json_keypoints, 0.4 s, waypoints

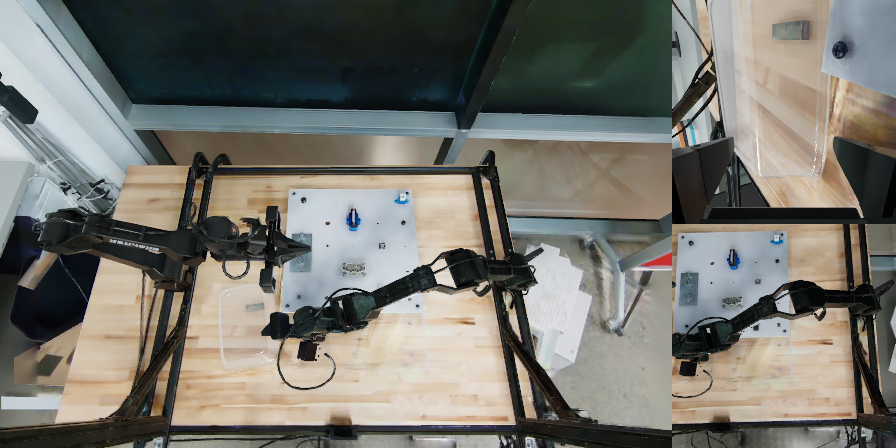R 629 150 51, 83 10 -55, -54 -7 -84, 80. Camera 477 301 1030, 0 -43 -90, -100 0 0
{"arm": {"points": [529.6, 137.5, 116.8, 656.3, 153.0, 92.9, 602.4, 146.4, 9.5]}}

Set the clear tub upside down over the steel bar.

{"arm": {"points": [461.1, 128.6, 138.7, 589.4, 144.3, 125.1, 542.0, 138.4, 37.5]}}
